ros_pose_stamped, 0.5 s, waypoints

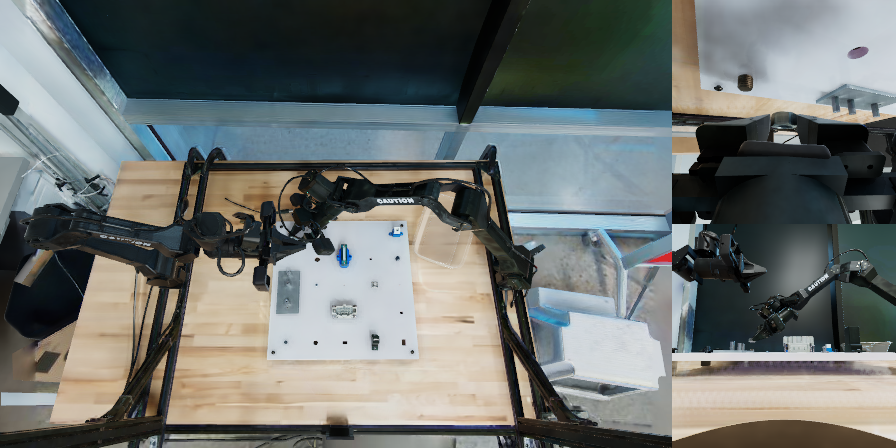R 579 -104 76, 70 34 -63, -42 91 3, 26. Camera 464 279 1022, 0 -41 -91, -100 1 -1
pose: {position: {x: 0.5792, y: -0.1043, z: 0.0758}, orientation: {x: -0.185, y: 0.884, z: 0.106, w: 0.417}}
gripper: {position: 0.0261}

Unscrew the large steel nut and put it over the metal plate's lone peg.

pose: {position: {x: 0.5646, y: -0.0348, z: 0.0758}, orientation: {x: -0.084, y: 0.900, z: 0.055, w: 0.425}}
gripper: {position: 0.0000}
